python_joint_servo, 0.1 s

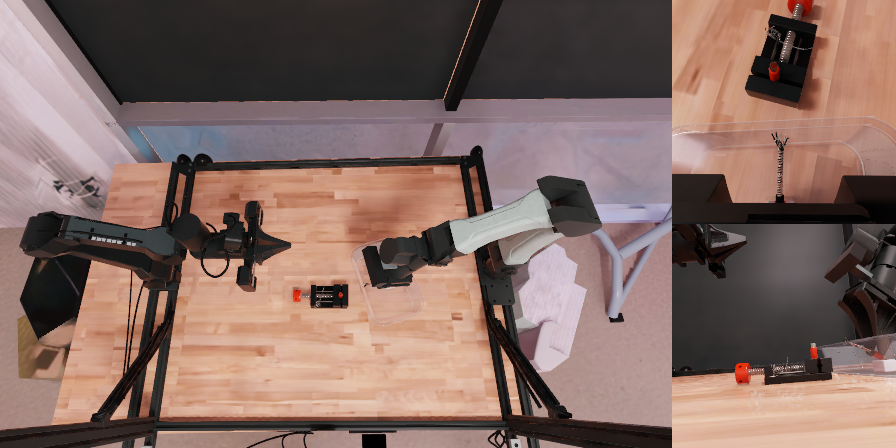R joints 5 83 42 -17 -4 -7, 301 34 43, 52 11 -85, 23 -97 1, 28. Camera 447 323 1062, -1 -41 -91, -100 1 1
arm.servo_j([0.094, 1.452, 0.725, -0.292, -0.064, -0.120])
arm.gripper.move(0.028)

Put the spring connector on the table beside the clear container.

arm.servo_j([0.095, 1.457, 0.693, -0.238, -0.064, -0.108])
